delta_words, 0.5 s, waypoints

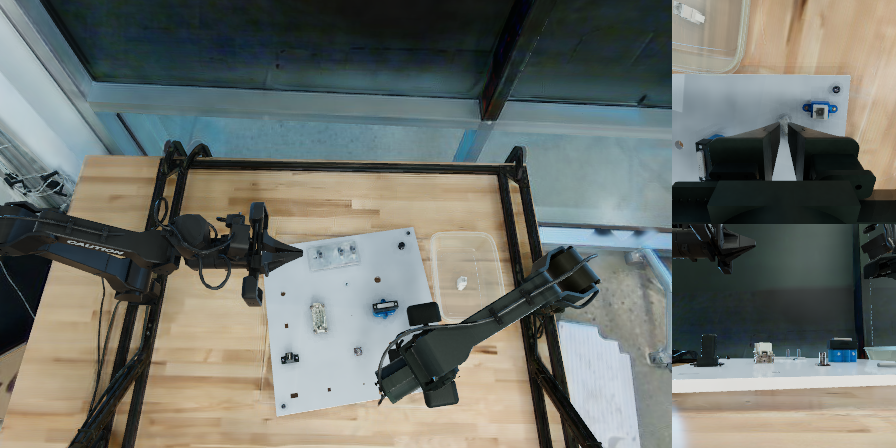R 203 937 165, 15 96 21, 17 19 -97, 7. Camera 1043, 1 90 44, 100 -1 0

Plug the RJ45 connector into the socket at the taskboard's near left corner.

R left 6 down 13 away 53 tipnear 11 ccw 13 tipleft 1 open 22
